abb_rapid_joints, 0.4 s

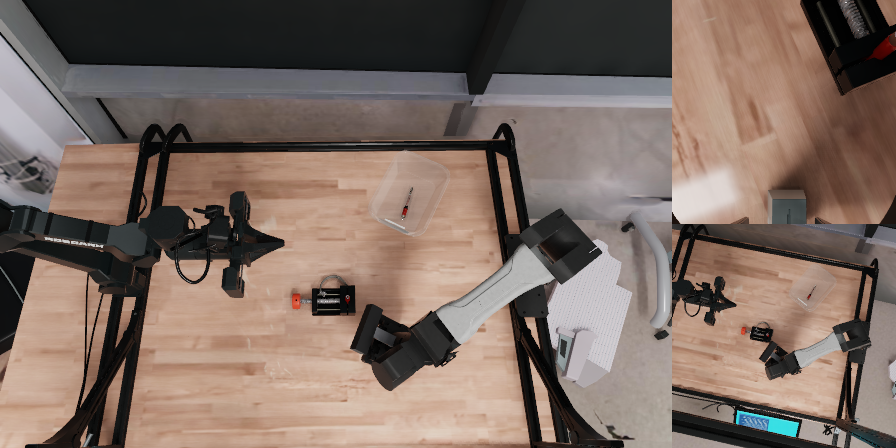R joints 33 109 69 -36 21 53, 321 178 33, 39 -17 -90, -39 -92 1, 50. Camera 450 315 1068, -1 -40 -92, -100 1 0
MoveAbsJ [33.3,108.5,68.6,-35.7,20.7,53.3], vmax, fine, tool0;
g_MoveTo 50.4;

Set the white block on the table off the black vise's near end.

MoveAbsJ [32.1,109.8,66.4,-31.3,19.7,50.7], vmax, fine, tool0;
g_MoveTo 50.3;
